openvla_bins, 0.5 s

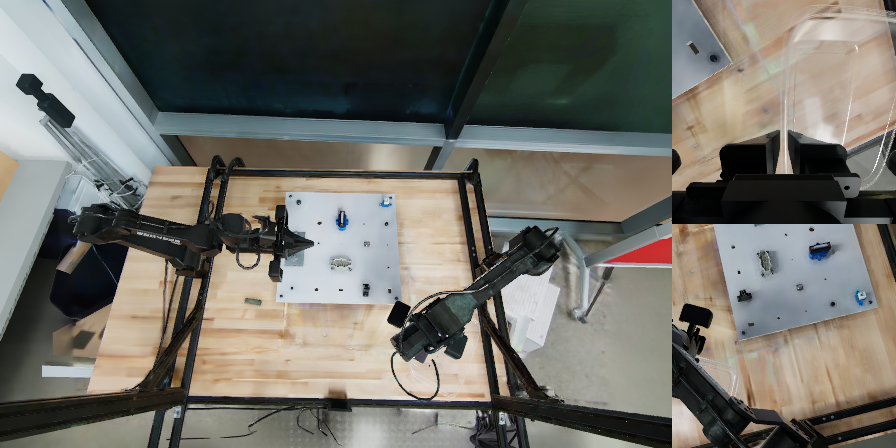R 225 289 858, 5 45 89, 87 42 -26, 6. Camera 1023, 1 -41 -91

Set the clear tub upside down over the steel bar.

111 115 97 139 77 106 0
